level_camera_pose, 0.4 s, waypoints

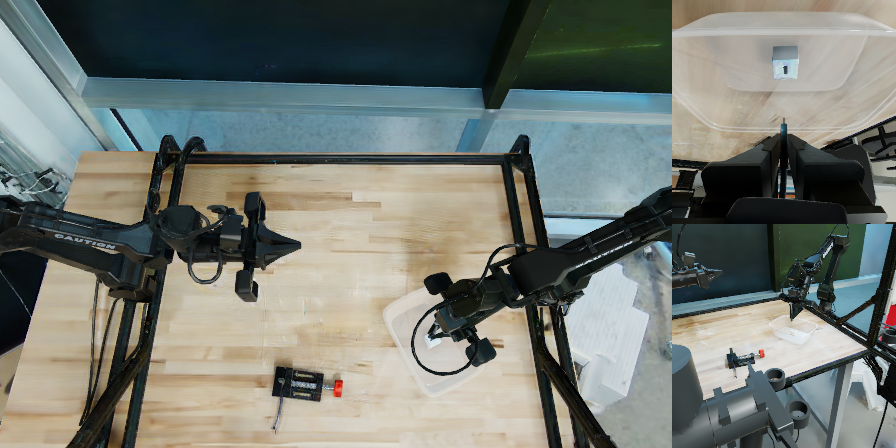R 199 931 198, -54 80 -26, 44 0 -90, 6. Camera 1032, 0 90 43, 100 0 0
R550733299446580474544500410006

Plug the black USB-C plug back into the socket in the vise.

R511727287440579491516501401000
